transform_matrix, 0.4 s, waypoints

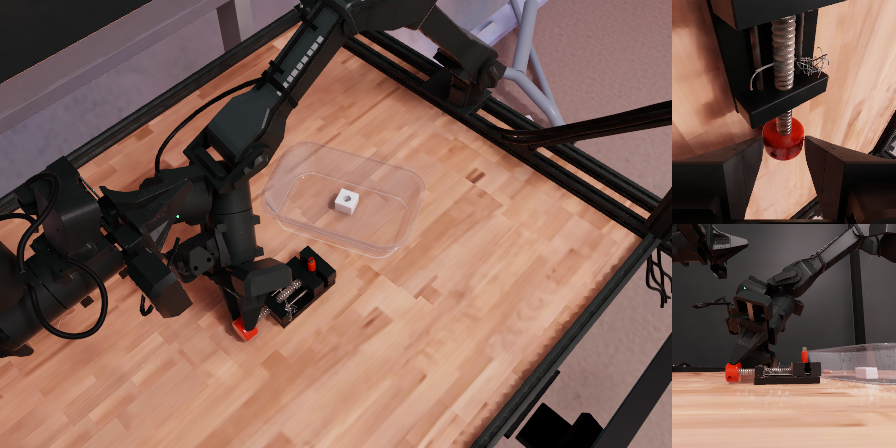R 534 43 29, 43 52 -74, 3 81 59, 32. Camera 684 355 735, -40 -39 -83, -70 72 0
matrix: -0.904 0.029 0.427 0.534 0.273 0.808 0.522 0.043 -0.330 0.588 -0.738 0.029; gripper: 0.032

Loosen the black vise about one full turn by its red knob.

matrix: -0.906 0.043 0.420 0.535 0.175 0.944 0.281 0.047 -0.385 0.328 -0.863 0.030; gripper: 0.043
